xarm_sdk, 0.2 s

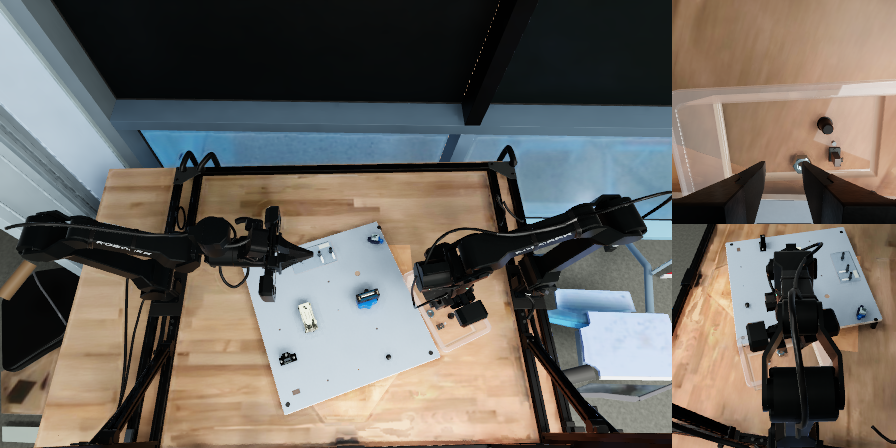R 215 33 85, -1 -2 -100, -36 93 -1, 26. Camera 482 327 1047, 0 -44 -90, -100 1 0
arm.set_servo_cartesian([215.0, 33.3, 84.7, -179.2, -1.0, -159.0])
arm.set_gripper_position(279)

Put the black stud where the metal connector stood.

arm.set_servo_cartesian([213.0, 35.3, 79.4, -179.2, -0.9, -158.3])
arm.set_gripper_position(274)
